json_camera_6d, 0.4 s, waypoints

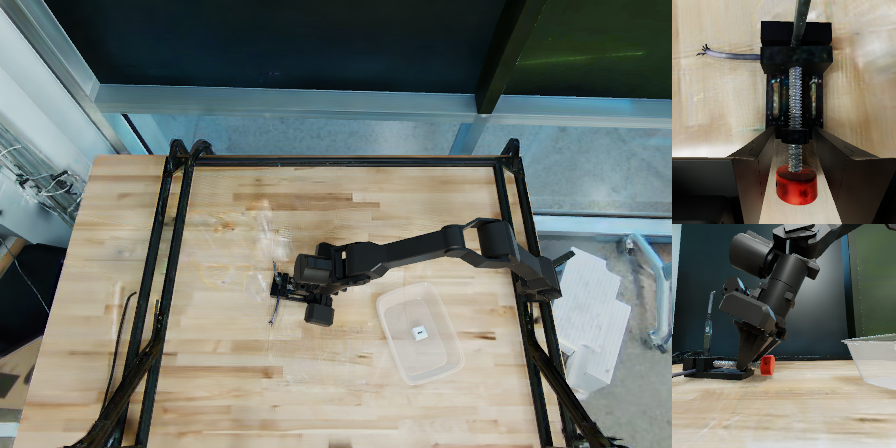R -57 159 1043, -44 33 84, 13 -90 42, 34. Camera 1039, 0 -42 -91
{"arm": {"position": [-0.057, 0.159, 1.043], "rotation": [-0.889, -0.294, -0.350, 0.132, -0.899, 0.418], "gripper": 0.034}}

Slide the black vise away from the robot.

{"arm": {"position": [-0.057, 0.155, 1.034], "rotation": [-0.890, -0.292, -0.351, 0.130, -0.899, 0.418], "gripper": 0.086}}
